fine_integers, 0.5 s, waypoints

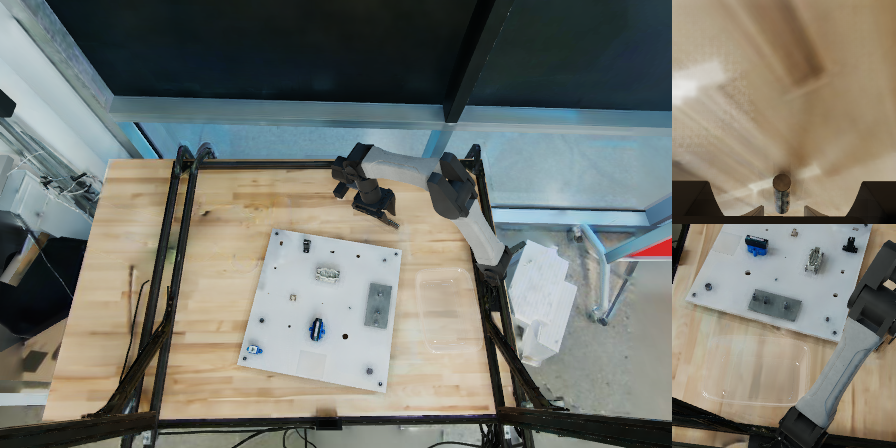R 274 -173 34, -30 18 -94, -53 -85 0, 34. Camera 460 293 1065, -2 -40 -92, -100 1 2
27433,-17324,3399,-28903,8235,5180,3405

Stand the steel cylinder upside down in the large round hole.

27966,-17591,1173,-28887,8244,5199,3366
